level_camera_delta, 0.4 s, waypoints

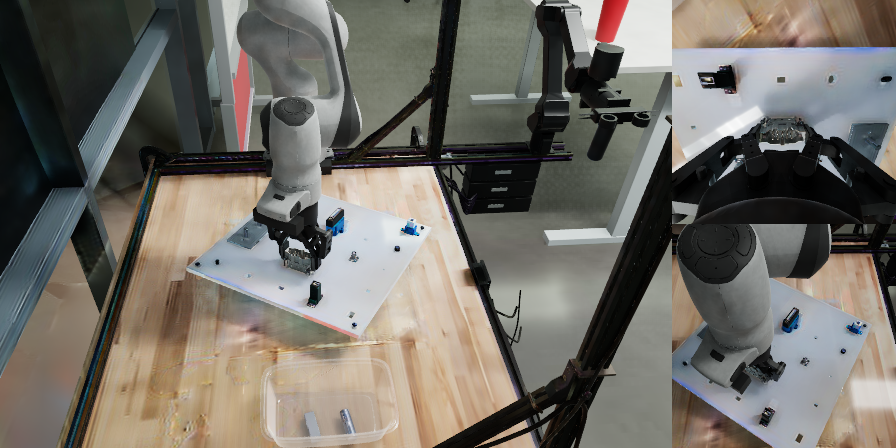R -73 771 844, -1 100 -1, -88 0 48, 61. Camera 845, 0 63 78, 100 0 0

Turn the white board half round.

R484498525501553499460
